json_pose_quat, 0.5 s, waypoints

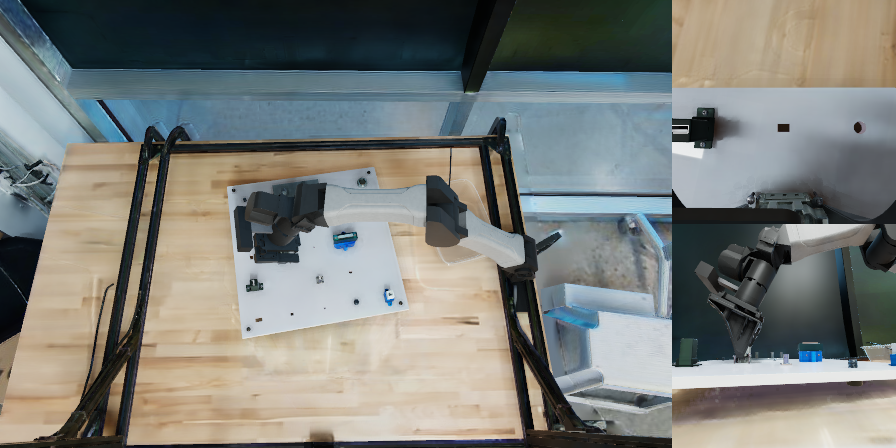R 554 -45 65, 48 6 -88, 16 -99 2, 61. Camera 423 319 1069, 0 -39 -92, -100 1 -1
{"arm": {"position": [0.554, -0.045, 0.065], "rotation": [0.010, -0.965, -0.078, -0.248], "gripper": 0.061}}

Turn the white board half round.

{"arm": {"position": [0.572, -0.076, 0.095], "rotation": [-0.027, -0.950, 0.114, -0.289], "gripper": 0.023}}
